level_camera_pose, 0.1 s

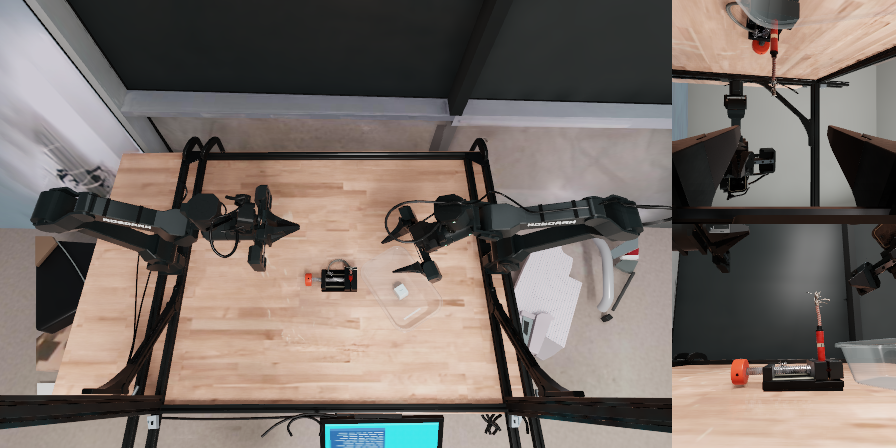R 135 847 306, -87 43 -26, 29 0 -96, 73. Camera 1028, 0 91 42, 100 0 0
R534712326413543474529500404073

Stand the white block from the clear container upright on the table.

R538718324420551470535500406066
